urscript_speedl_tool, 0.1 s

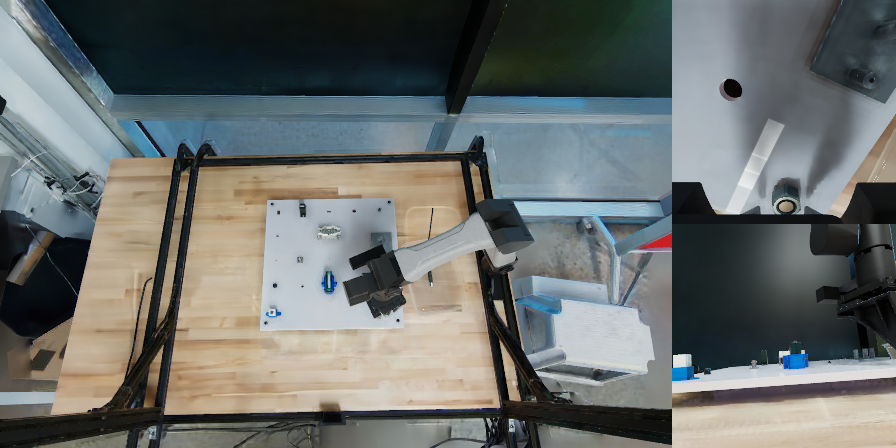R 125 1028 183, 1 100 1, 91 -2 41, 38. Camera 1078, -1 92 39, 100 1 0

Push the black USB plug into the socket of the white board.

speedl(in_tool([-0.001, 0.004, -0.001, -0.01, -0.02, 0.00]), a=5)
rq_move(132)
